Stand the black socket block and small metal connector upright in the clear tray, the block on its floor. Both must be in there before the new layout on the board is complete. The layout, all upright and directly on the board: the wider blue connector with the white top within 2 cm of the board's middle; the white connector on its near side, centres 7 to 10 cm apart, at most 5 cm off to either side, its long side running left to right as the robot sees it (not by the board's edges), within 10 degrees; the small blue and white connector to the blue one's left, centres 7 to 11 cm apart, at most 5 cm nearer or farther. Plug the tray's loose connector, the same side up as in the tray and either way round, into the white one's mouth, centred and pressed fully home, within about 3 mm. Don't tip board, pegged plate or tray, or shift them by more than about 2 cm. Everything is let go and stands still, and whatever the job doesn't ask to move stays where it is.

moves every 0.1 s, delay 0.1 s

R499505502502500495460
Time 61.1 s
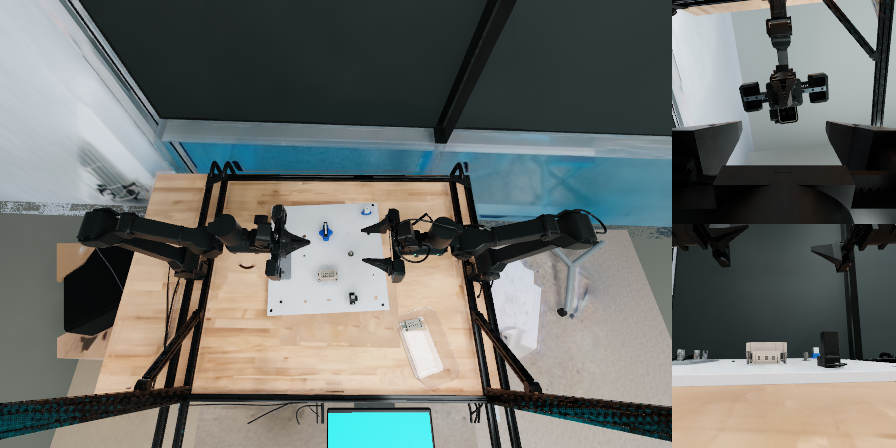C565 R516692324400506501498490401080

R498510504504500491460
R497522509508498480468
R497532512511497471487
R497542516514495463500
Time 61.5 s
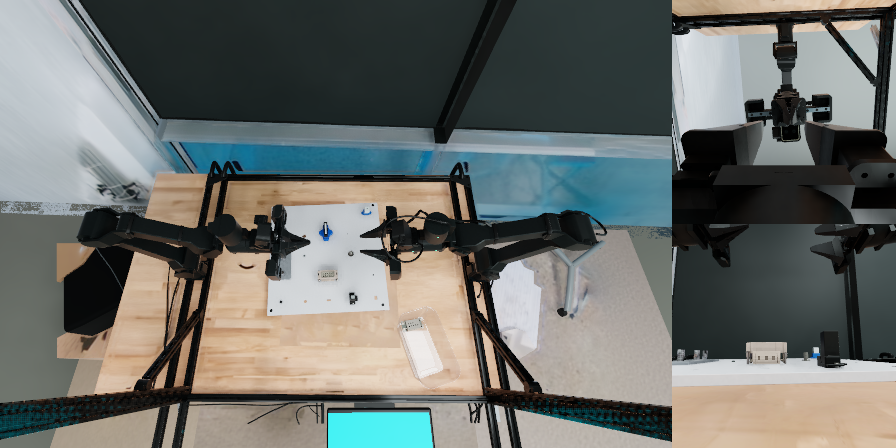C565 R516700327405531501499500400036

R496546517515493459500
R496548518514490458500
R497547517512488458500
R498547518510487458500
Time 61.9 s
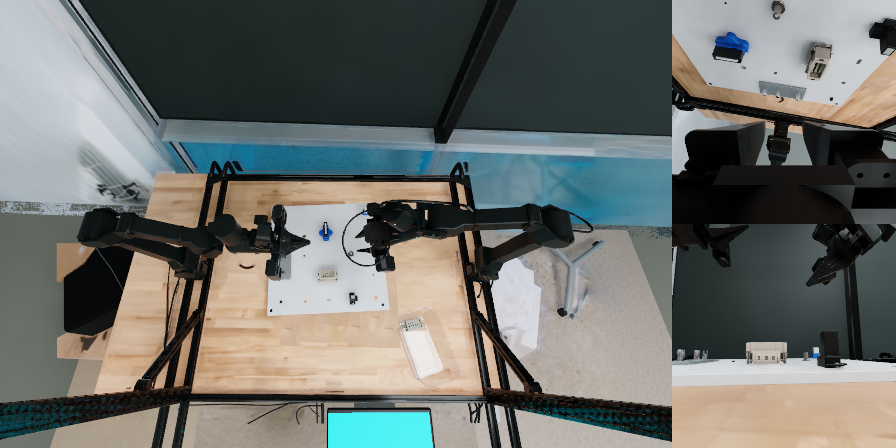C565 R515718335437578501517516403035

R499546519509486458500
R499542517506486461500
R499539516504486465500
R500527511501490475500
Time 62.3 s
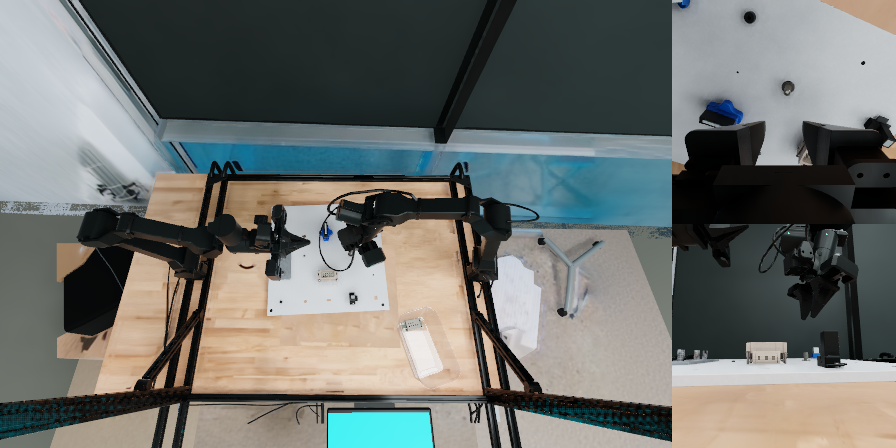C565 R515735341486599501544507410035

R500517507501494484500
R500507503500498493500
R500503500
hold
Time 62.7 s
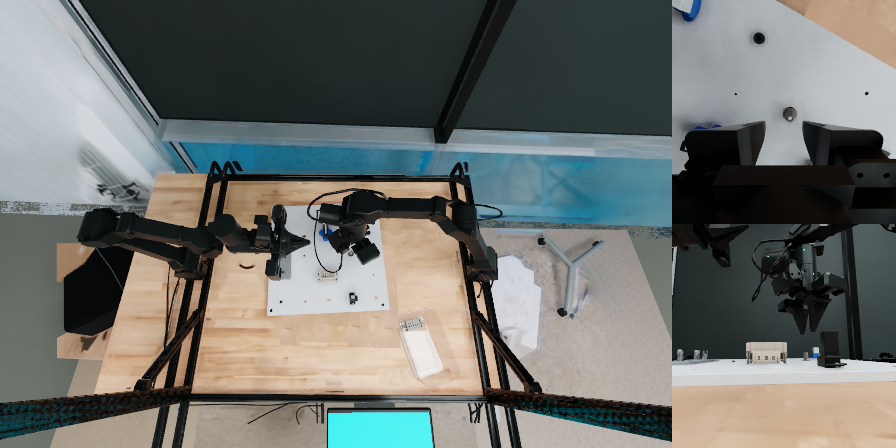C565 R515739343501600501549501413035

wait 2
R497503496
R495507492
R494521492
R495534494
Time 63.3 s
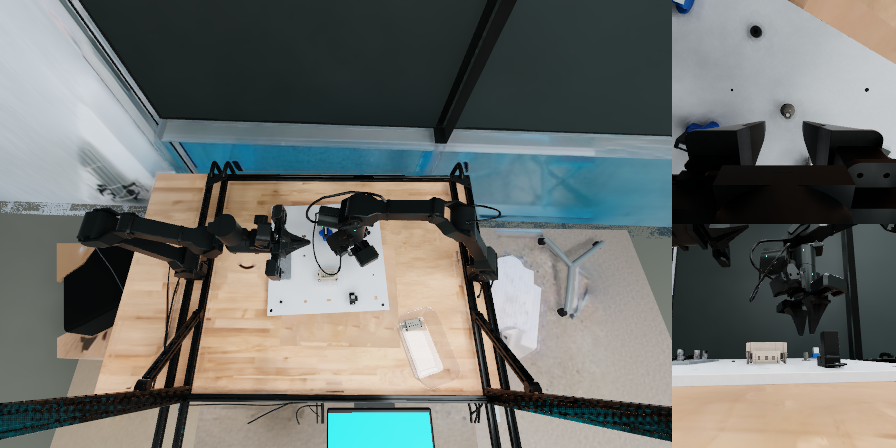C565 R514742341500600501549501413035

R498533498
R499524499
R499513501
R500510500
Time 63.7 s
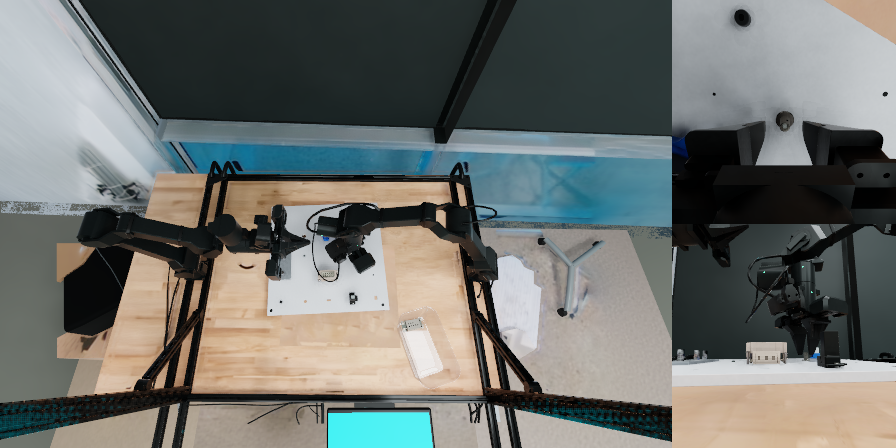C565 R513753341500600501549501413035

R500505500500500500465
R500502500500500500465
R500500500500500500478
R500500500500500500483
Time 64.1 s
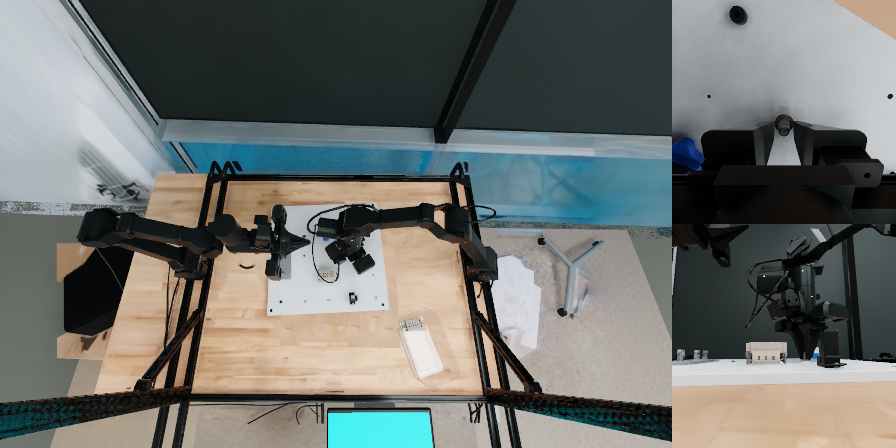C565 R513754340500600501549501413017

R500500500500500500483
R500500500500500500483
R500496500
R500491500
R500480500
R501473500
R501477500
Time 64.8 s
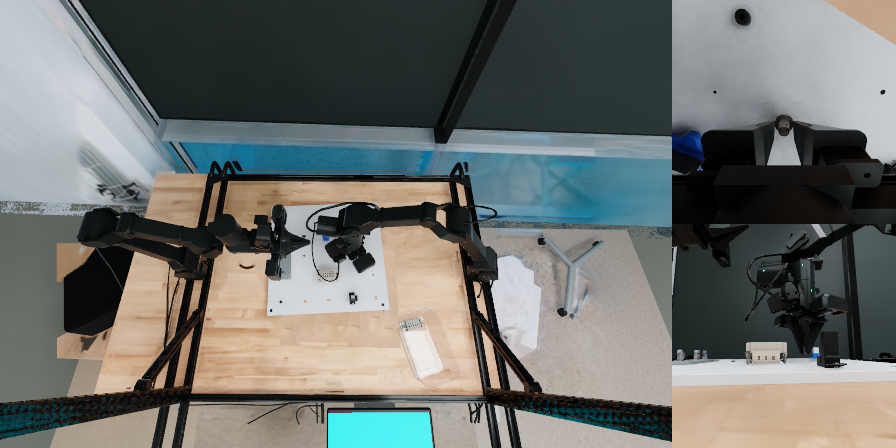C565 R513747340500600501549501413017

R500484500
R500494500
R500497500
hold
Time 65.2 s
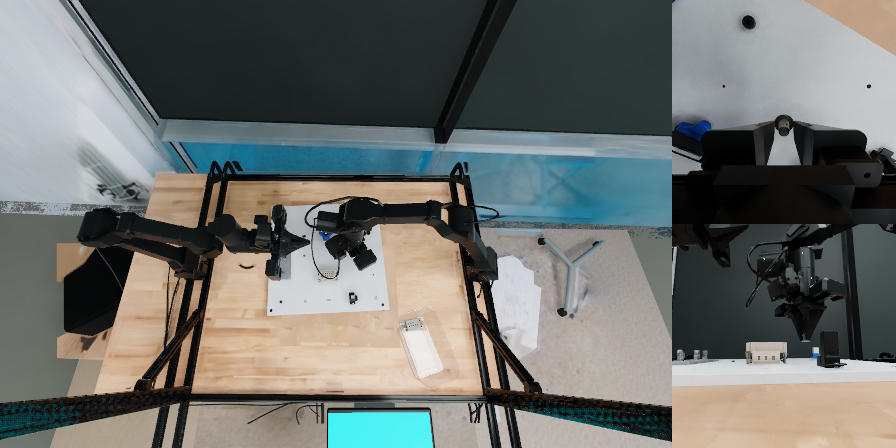C565 R513743340500600501549501413017

hold
R504500494
R508500488500501500490
R516501475500503500490
R523501464499504500490
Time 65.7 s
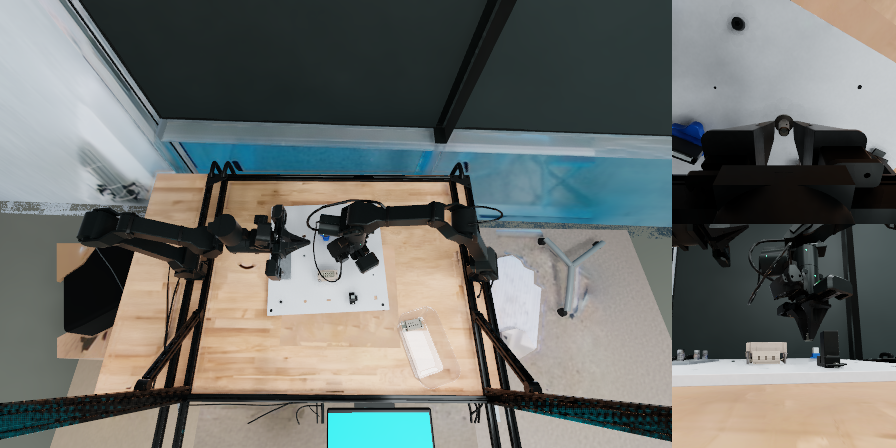C565 R517743336500600501547501412017

R531502453499504500490
R535502447499504500490
R536502444499504499490
R536501444499505499490
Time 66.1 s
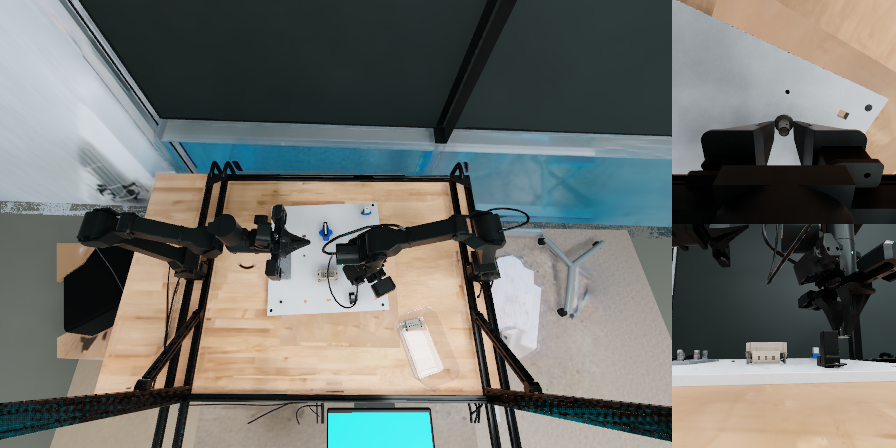C565 R530744315500600501543501410017

R536501445499505500490
R536501445499505500490
R536500445499505500490
R537500444500505499490
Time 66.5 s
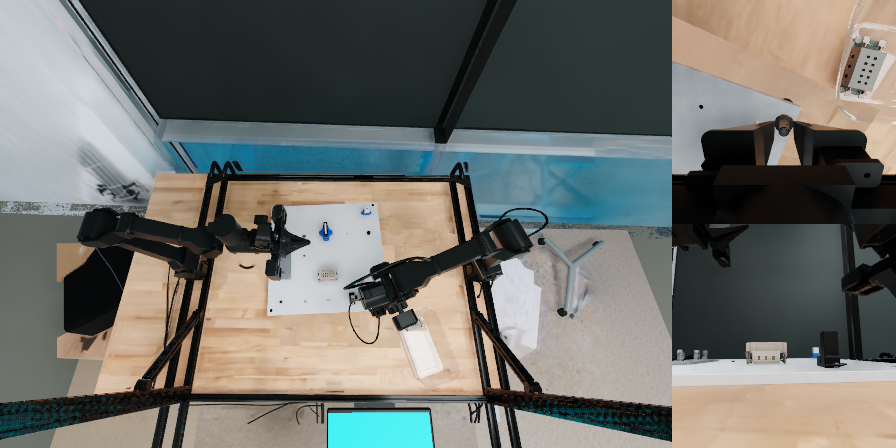C565 R544743293500600501537501407017

R537500445500505499490
R536500445499505500490
R530508454499504500490
R524515463500503499490
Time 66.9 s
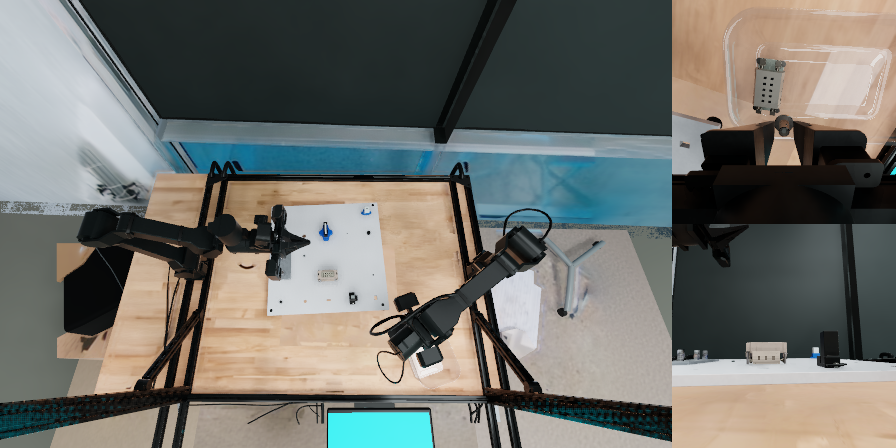C565 R558744272500600501530501405017

R513528480
R506536492
R500532499
R500523499
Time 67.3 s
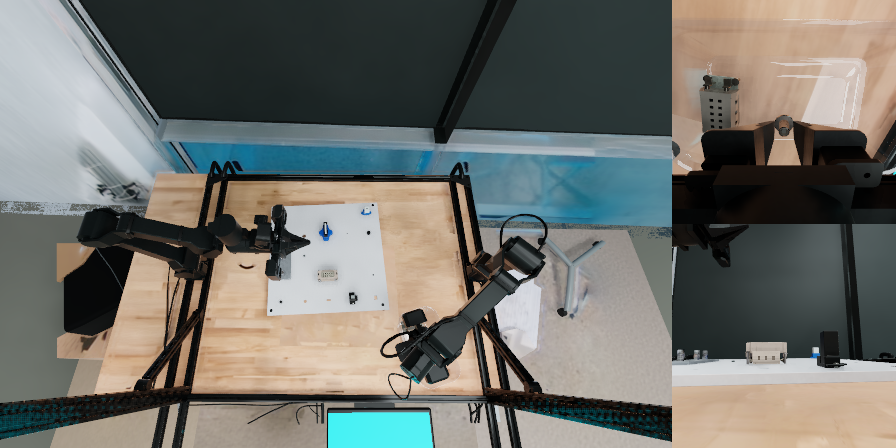C565 R562756267501600501529501404017

R499514500
R500510500
R500504500500500500515
R500501500500500500515
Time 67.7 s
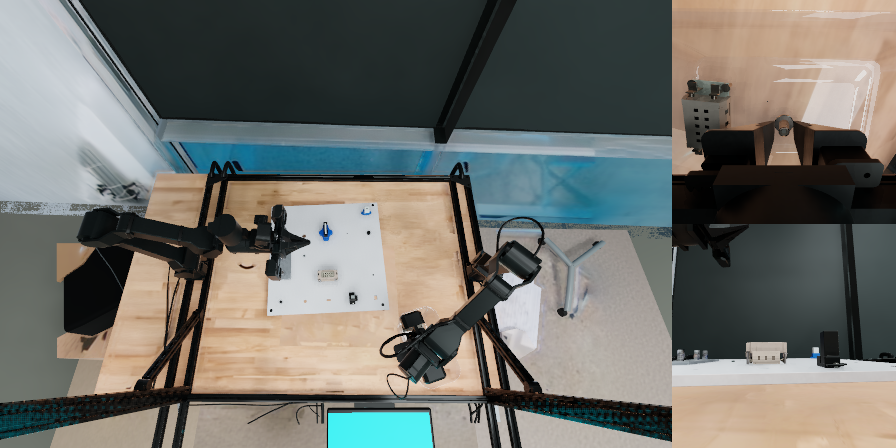C565 R562760267500600501529501404018

R500501501500500500513
hold
hold
hold
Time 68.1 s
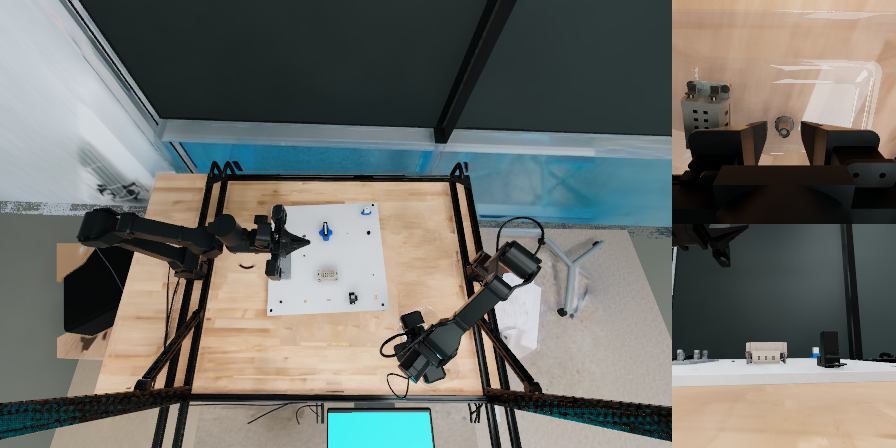C565 R562760267501600501529501404031

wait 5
R501493501
R501485502
R500469500
R500458501
R494454507500501501500
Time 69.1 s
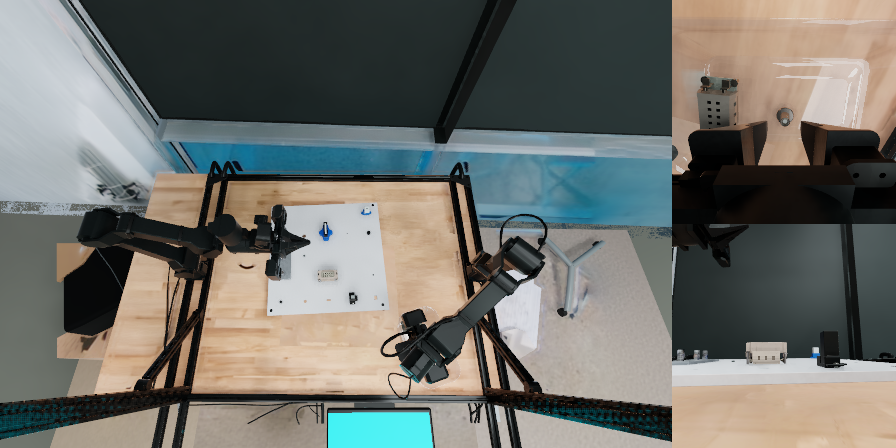C565 R562750267500600501529501404031

R488457514500503500500
R474470528500505500500
R464481539500506500500
R457491546501508501500
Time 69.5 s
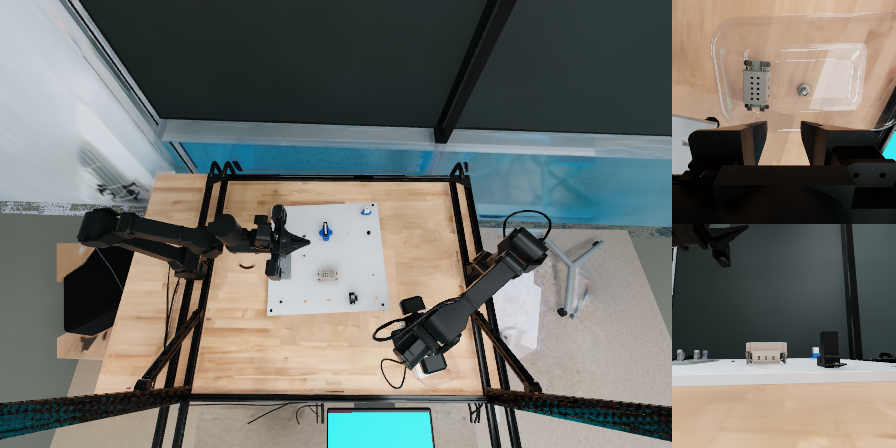C565 R553737278501600501523501403031

R456496546501508501500
R456499547500508501500
R456499547500508500500
R460499542500507500500
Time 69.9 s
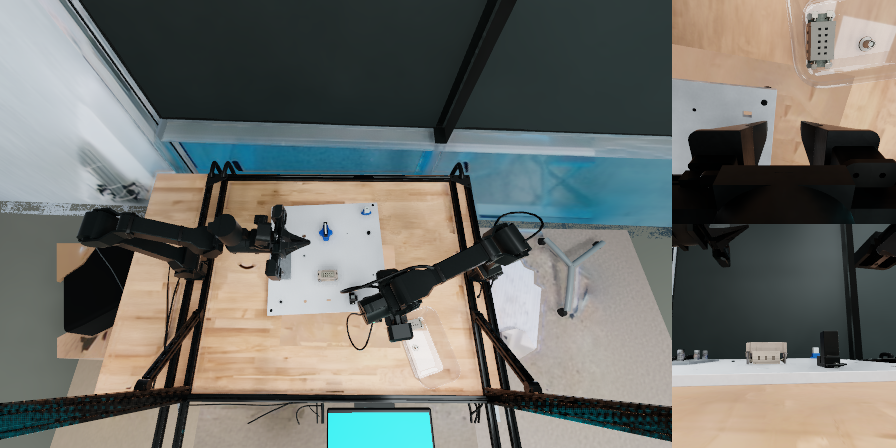C565 R535736296500600501511501401031

R465499537500506500500
R477500525500504500500
R484500516
R493500506
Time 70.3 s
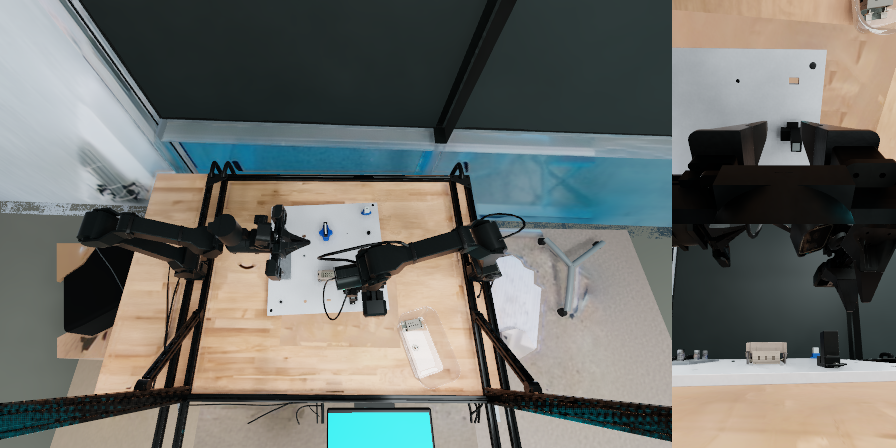C565 R524736307501600501505501400031

R498500502
hold
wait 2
R495500496
R490500493
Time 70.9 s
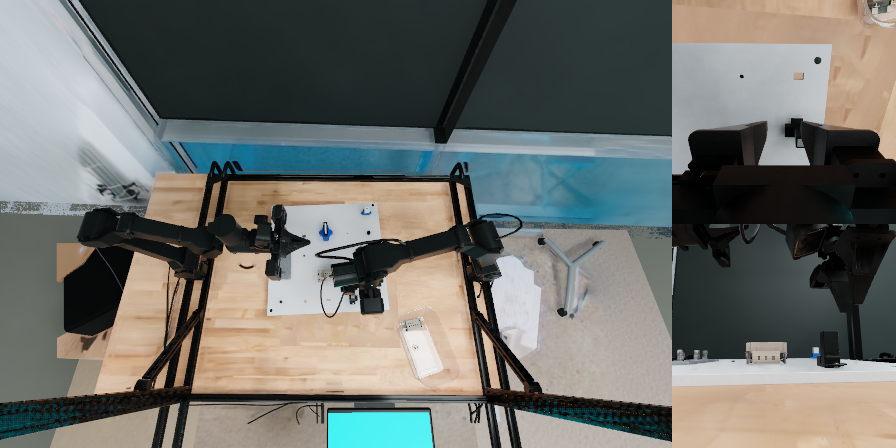C565 R523736307501600501506501400031

R481505488
R474509485
R479517488
R487524494
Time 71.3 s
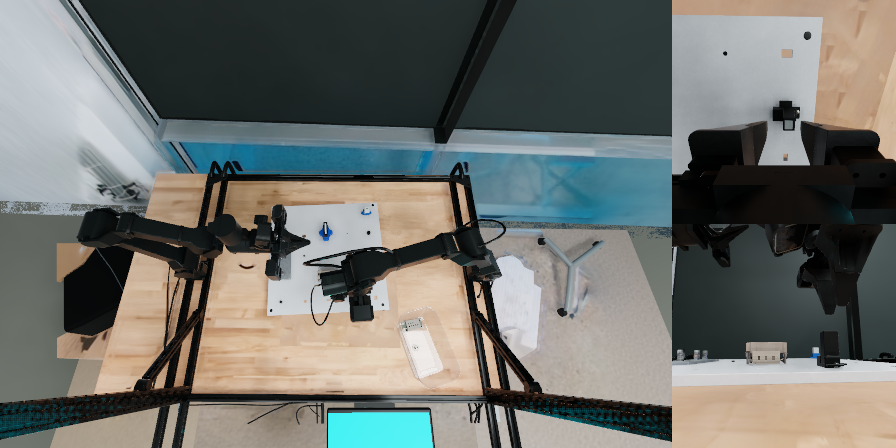C565 R515740302501600501506501400031

R495524499
R498519499
R500512500
R500507500
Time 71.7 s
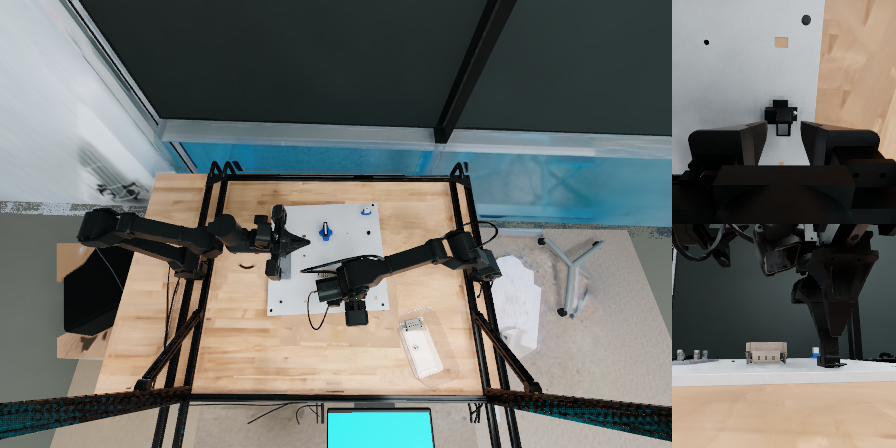C565 R514748302501600501506501400031

R499503501500501500468
R500502500500501500468
R500501500500501500481
R500501500500500500488
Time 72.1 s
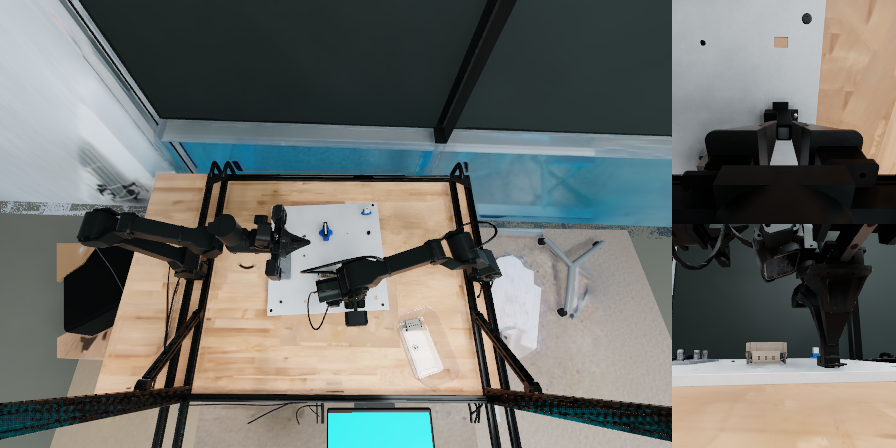C565 R514748302501600501505501400013

R500500500500500500488
R500500500500500500488
R500495500
R500490500
R500481500
R500473501
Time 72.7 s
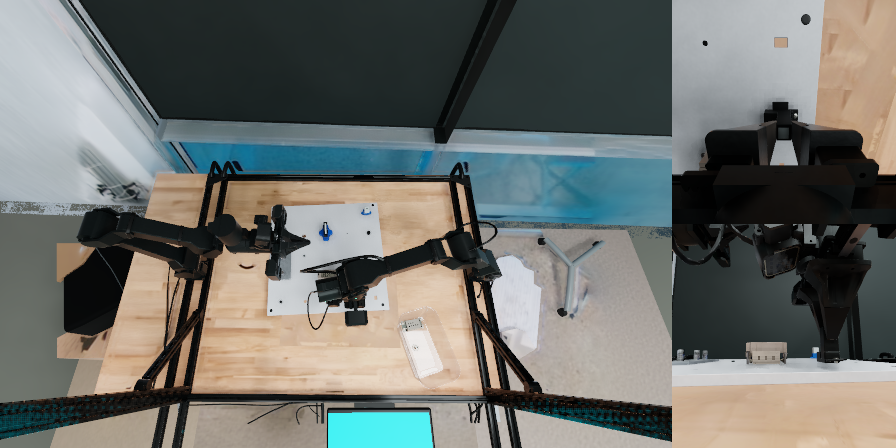C565 R514745302501600501505501400013

R501477501
R500484500
R500493500
R500497500
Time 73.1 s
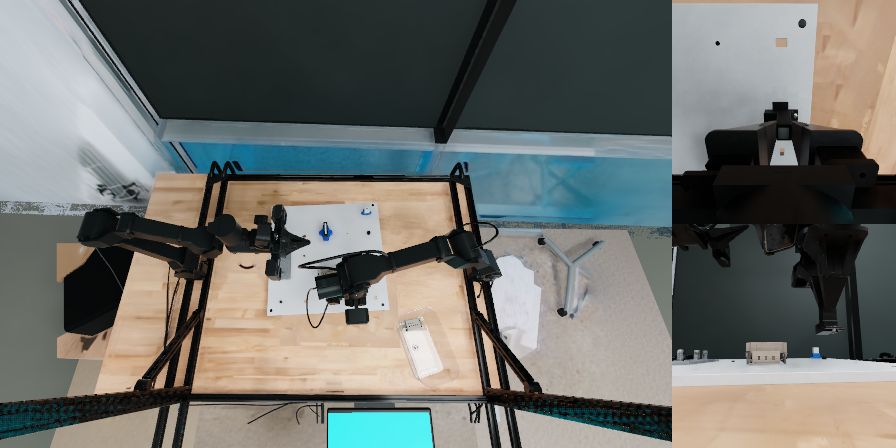C565 R514738302501600501505501400013

hold
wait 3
R506500496
R512500491
R528500478
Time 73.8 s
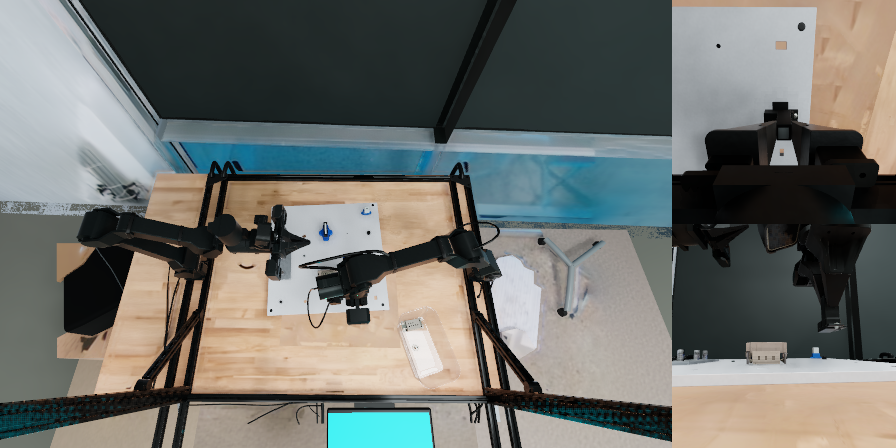C565 R516738300501600501505501400013

R540501469
R550502460
R553502457
R556502456499500499490
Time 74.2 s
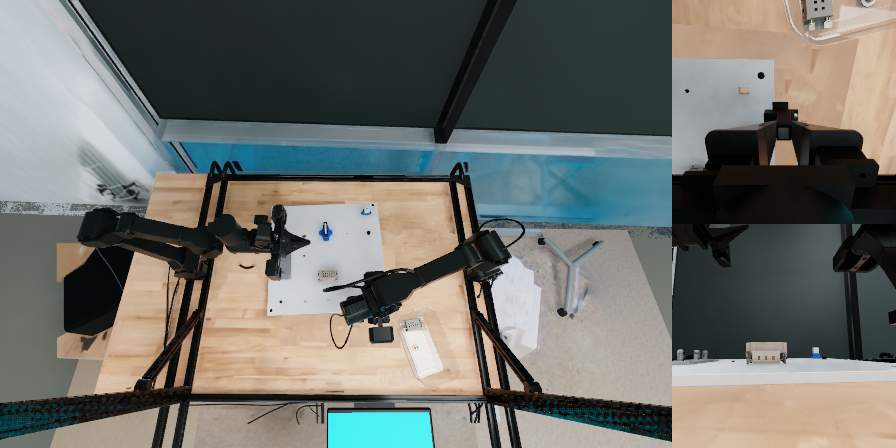C565 R535738286501600502505502400013

R556501456
R556500457
R557501456
R552505460
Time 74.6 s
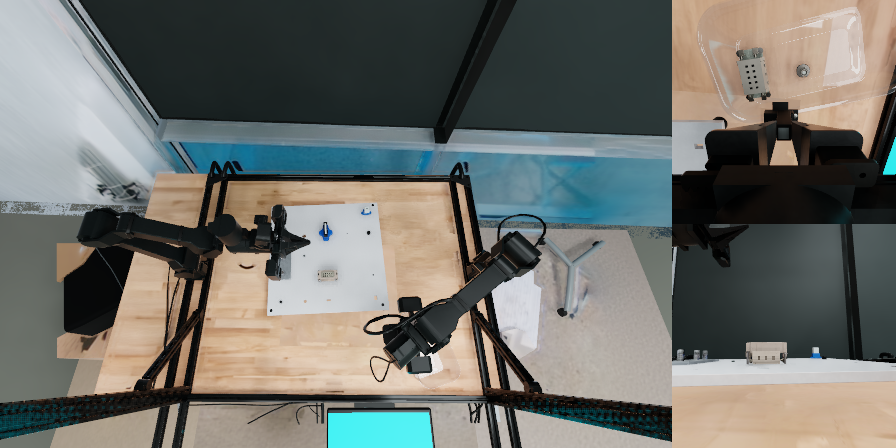C565 R557738268500600502505502400013

R546510464
R527524478500501499490
R514535489
R503535498
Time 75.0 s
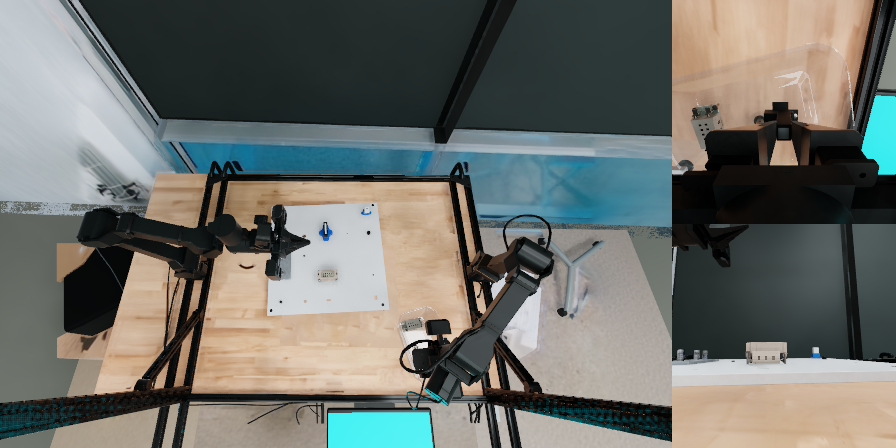C565 R570746259501600502504502400013

R501527499
R500517499
R500511500
R500505500499500500515
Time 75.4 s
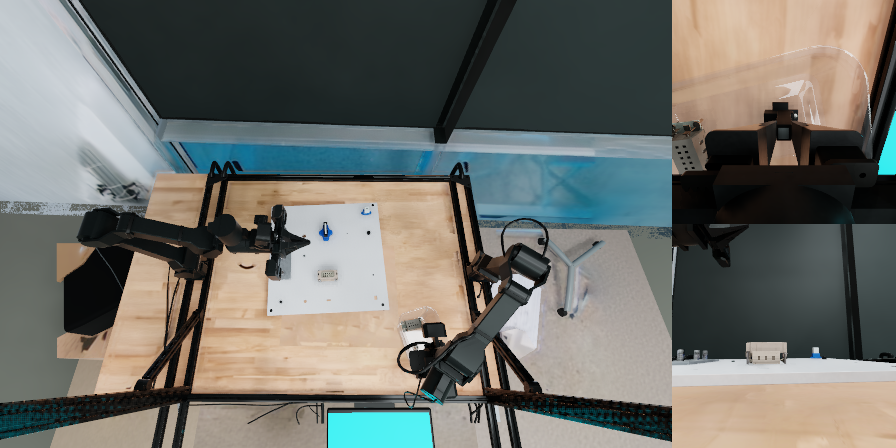C565 R570754258501600502505502400013

R500501500500500500515
R501501501500500500512
hold
hold
